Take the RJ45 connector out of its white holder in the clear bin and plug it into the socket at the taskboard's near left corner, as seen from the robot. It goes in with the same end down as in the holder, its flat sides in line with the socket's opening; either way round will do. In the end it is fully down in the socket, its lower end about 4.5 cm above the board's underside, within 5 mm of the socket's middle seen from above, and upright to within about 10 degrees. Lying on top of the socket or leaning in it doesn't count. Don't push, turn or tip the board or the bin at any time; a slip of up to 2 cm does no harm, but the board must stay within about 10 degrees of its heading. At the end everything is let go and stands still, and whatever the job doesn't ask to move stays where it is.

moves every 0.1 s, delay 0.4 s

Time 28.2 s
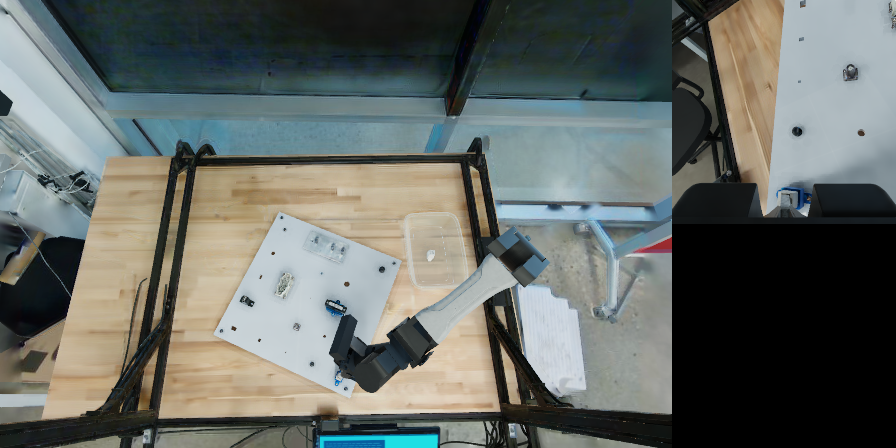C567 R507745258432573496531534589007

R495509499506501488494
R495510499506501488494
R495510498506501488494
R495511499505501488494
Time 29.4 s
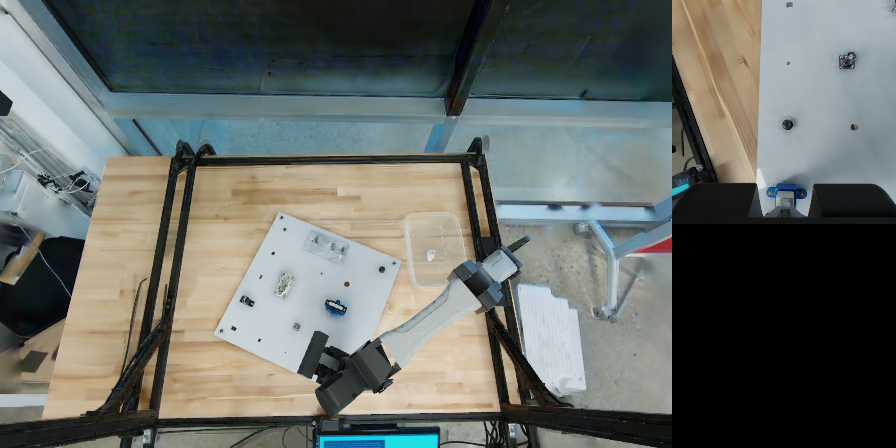C567 R505747257459591511538506592007

R494511497
R494511497
R493511497
R500500500500500500494
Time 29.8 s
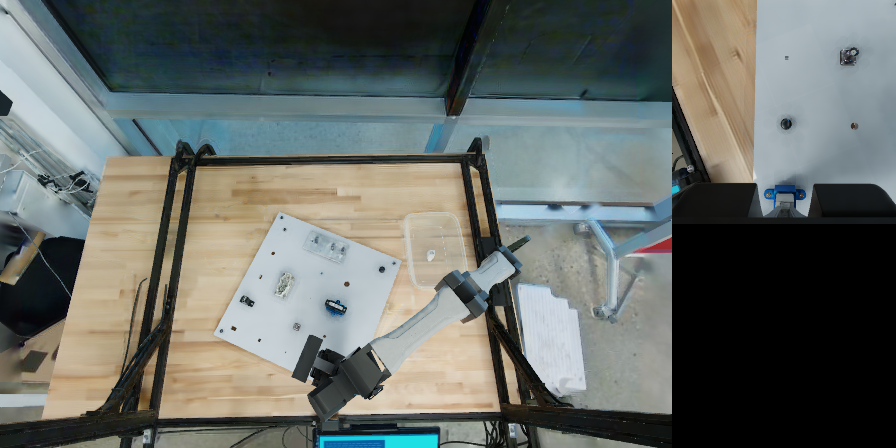C567 R505748257465593514538500592007

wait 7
R500500500500500500522
R500500500500500500522
R500500500500500500520
R494500497
R492499496498500504500
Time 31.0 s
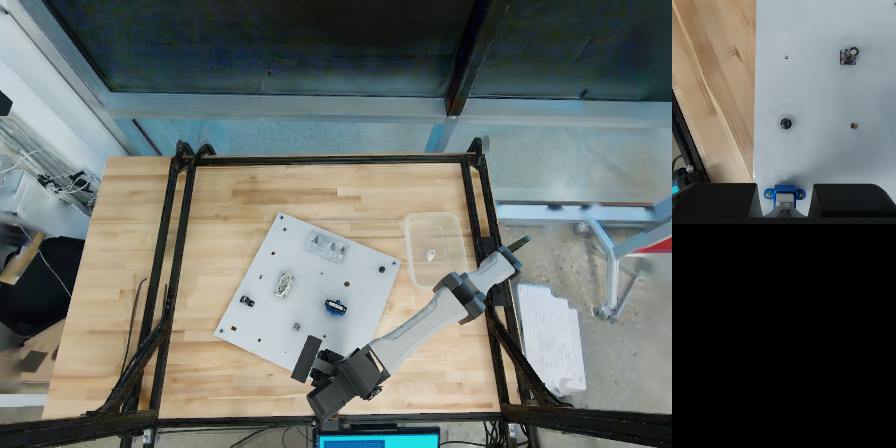C567 R505748257466593514538500592007

R492499495498500504500
R492491495499501505504
R493483494499501506500
R497468493501501509518
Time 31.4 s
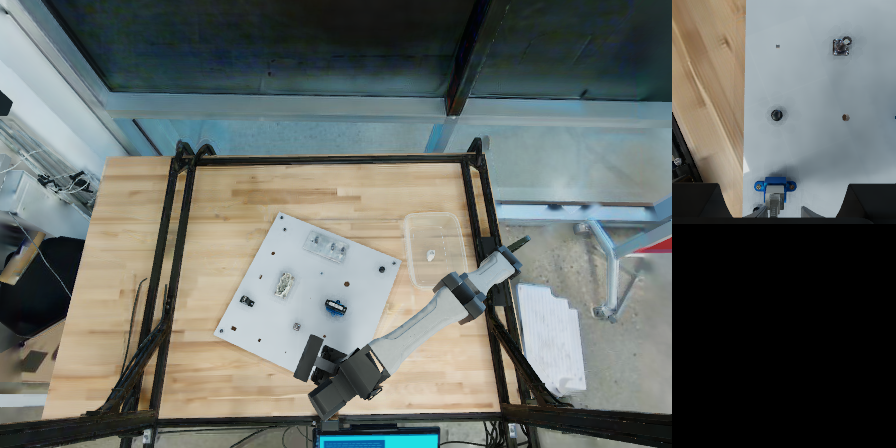C567 R508749258470594516538497593029

R502456495503502512515
R509454496506502512519
R514452498506502512510
R509455501504502511507
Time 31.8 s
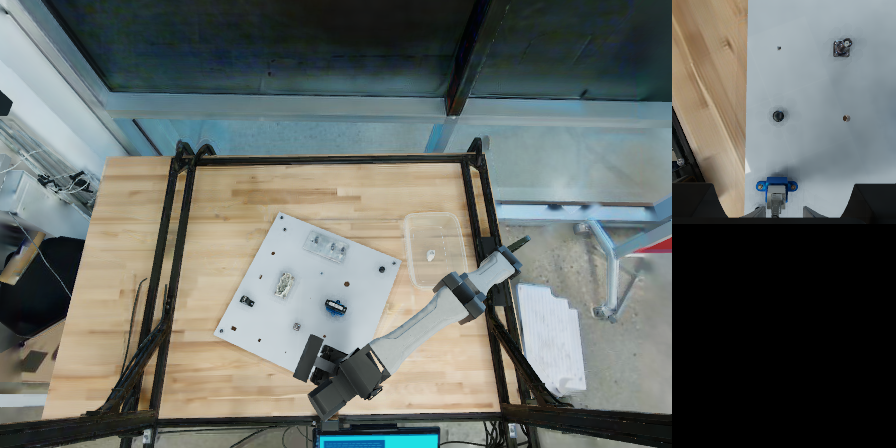C567 R507747257468594515538498593036

R502462505502503510500
R498468507501503509500
R496472507500503508500
R497473506500502507500
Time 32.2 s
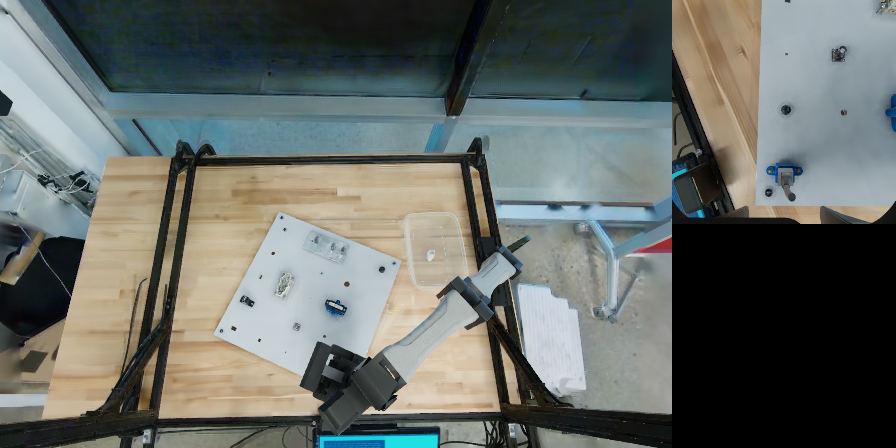C567 R510741254462591518537497593061

R498473505499502506500
R498476504499501506500
R498482502499501504500
R498491501
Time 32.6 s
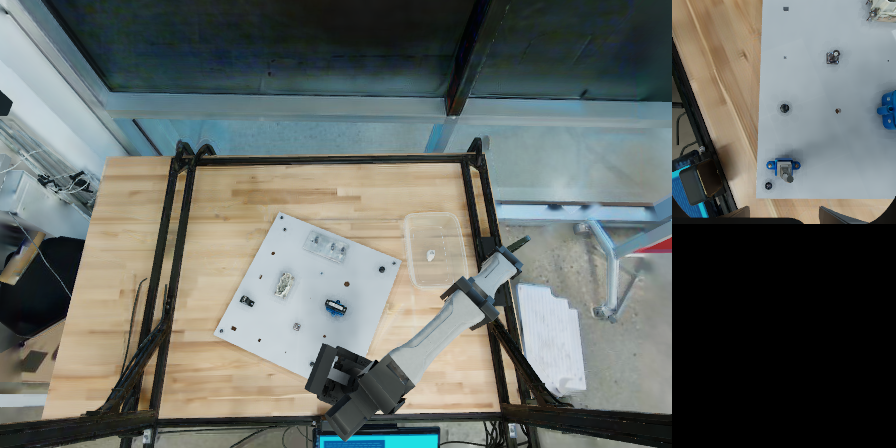C567 R510738254460589520538496592060

hold
R501507500
R502507500
R501507500
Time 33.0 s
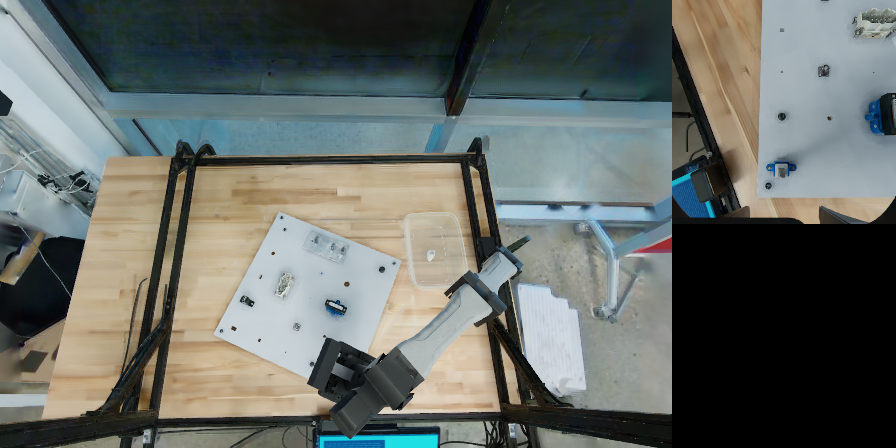C567 R510731255455587520539499592060

R501507500
R501507499
R501507499
R501507499
R500506500
R500506500
R500506499
R501506499
R501506499
R500504499
R500503499
R500502499
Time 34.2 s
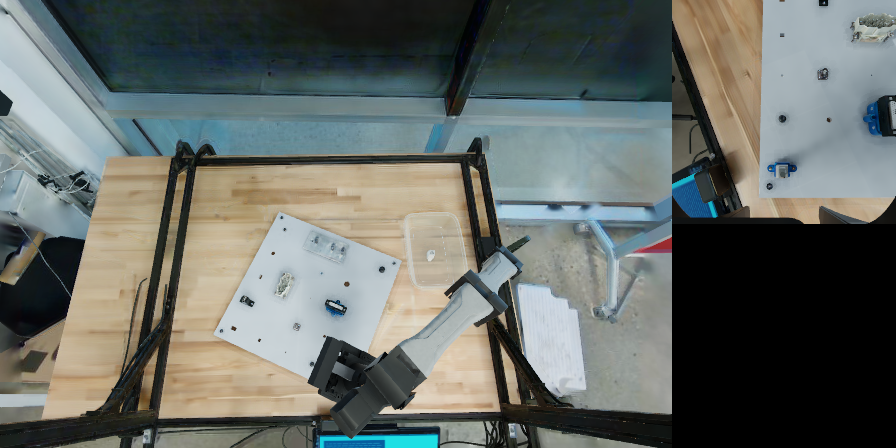C567 R510730256455587520540499592060

hold
R500498499
R500497499
R500497499
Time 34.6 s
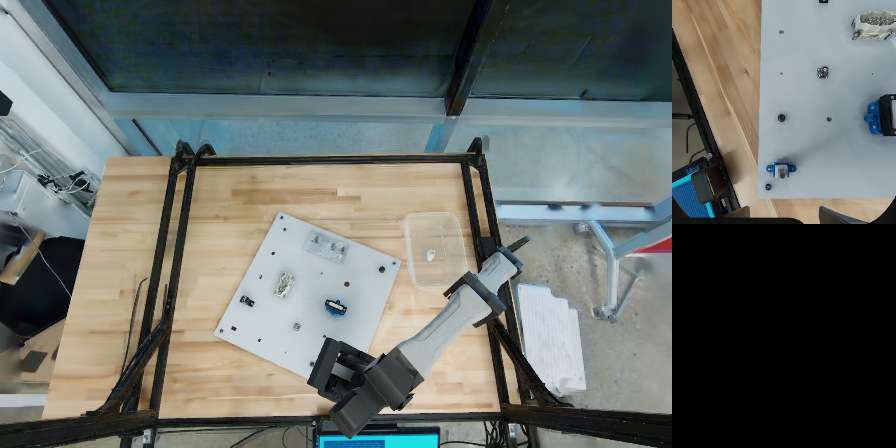C567 R510732256456587521540498592060

R499497499
R499497499
R500497499
R500497499
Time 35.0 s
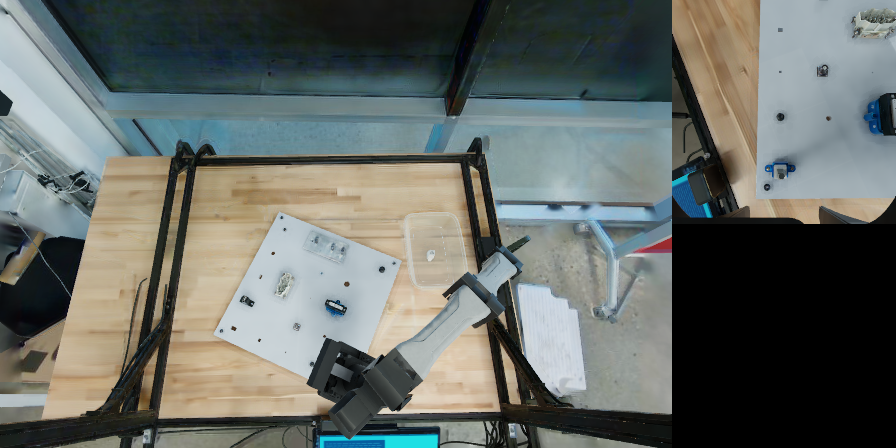C567 R510732256456587521540498592060

R500497499
R499497499
R500497499
R500497499
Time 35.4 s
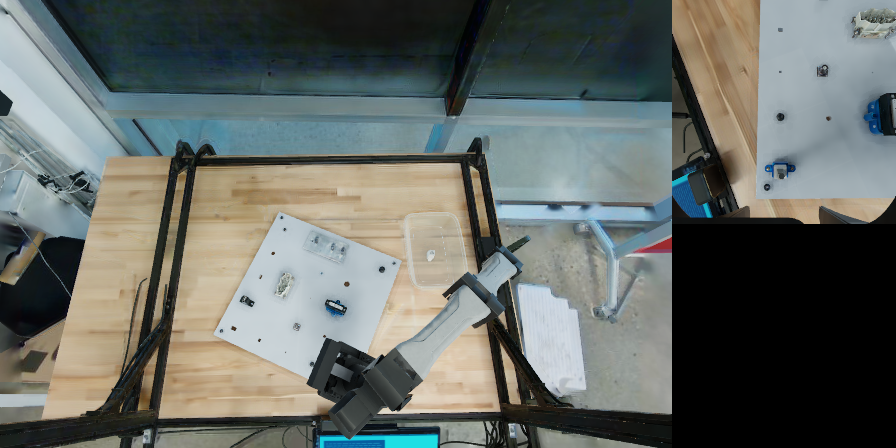C567 R510732256456587521540498592060

R500497499
R499497500
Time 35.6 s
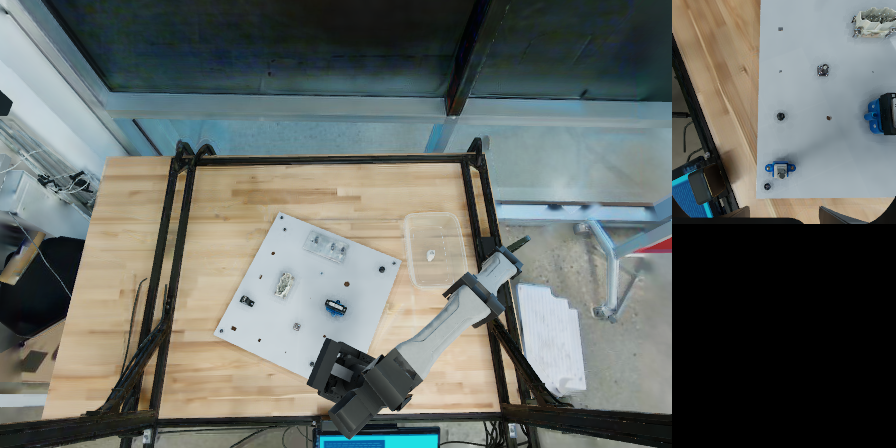C567 R510733256456588521539498592060

done
